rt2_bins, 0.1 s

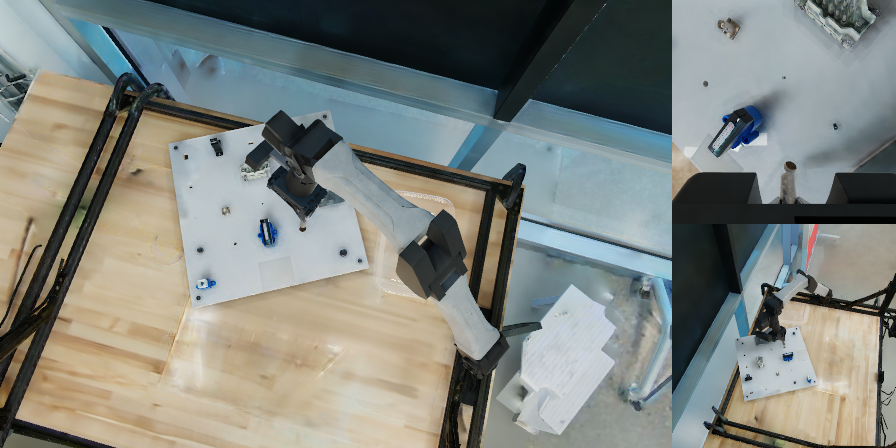R 410 -177 91, 26 21 -94, -35 -89 -30, 13. Camera 292 34 945, 6 -24 -97, -97 -26 0

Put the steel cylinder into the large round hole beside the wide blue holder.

0 128 129 126 128 128 128 255
